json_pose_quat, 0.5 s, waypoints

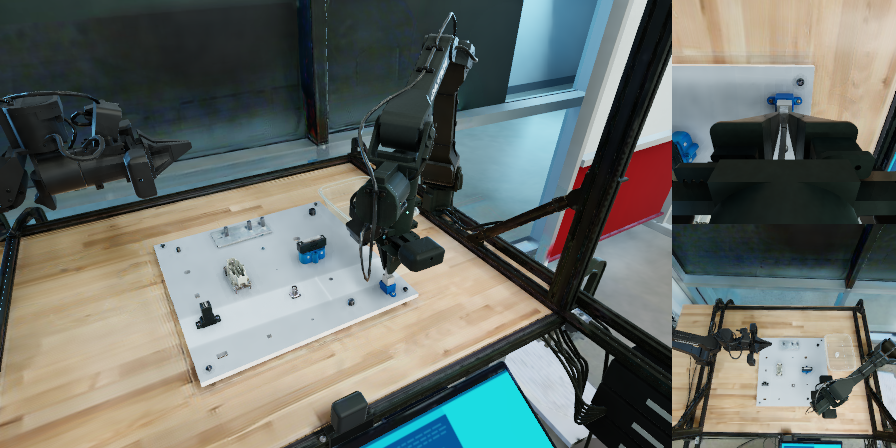R 277 200 83, 3 -1 -100, -2 100 -1, 8. Camera 633 670 536, -40 -75 -53, -88 47 0
{"arm": {"position": [0.277, 0.200, 0.083], "rotation": [0.014, -0.010, 1.000, -0.006], "gripper": 0.008}}

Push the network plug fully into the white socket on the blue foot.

{"arm": {"position": [0.277, 0.199, 0.076], "rotation": [0.014, -0.011, 1.000, -0.002], "gripper": 0.000}}
